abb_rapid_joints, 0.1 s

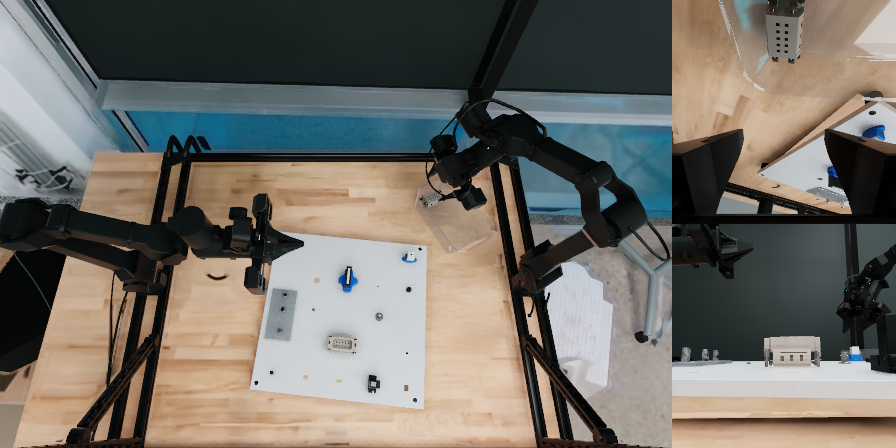R joints -57 85 62 -53 -28 -81, 226 -207 131, 51 8 -86, -41 90 -16, 60. Camera 465 310 1033, 1 -42 -91, -100 -1 0
MoveAbsJ [-57.4,85.4,61.9,-53.4,-27.9,-80.9], vmax, fine, tool0;
g_MoveTo 60.4;

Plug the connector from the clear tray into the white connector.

MoveAbsJ [-57.2,87.9,63.0,-54.1,-23.6,-83.7], vmax, fine, tool0;
g_MoveTo 59.6;
